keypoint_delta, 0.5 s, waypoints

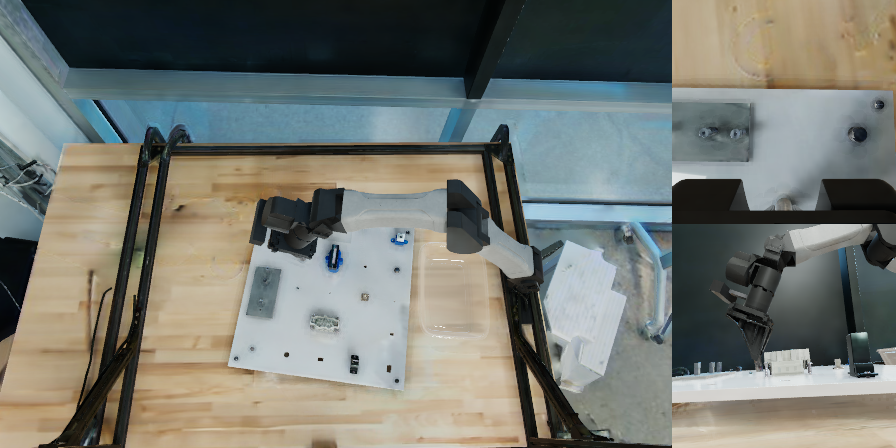R -67 1004 363, -42 91 4, 11 1 99, 13. Camera 1070, 1 92 40, 100 -2 0

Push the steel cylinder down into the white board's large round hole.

R507518500490495515486494488
